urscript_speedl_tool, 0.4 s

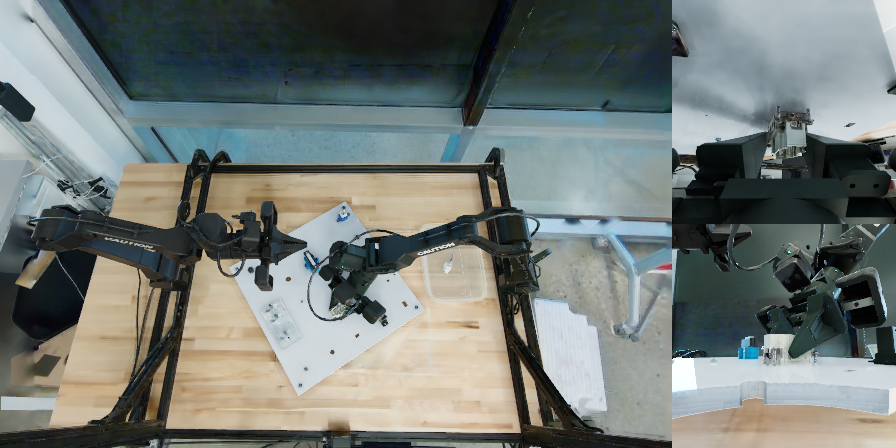R -10 981 211, -48 70 -52, 71 -3 -70, 35. Camera 1027, -1 91 42, 100 2 0

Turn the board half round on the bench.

speedl(in_tool([0.035, 0.008, -0.041, -0.49, 0.01, -0.47]), a=5)
rq_move(255)
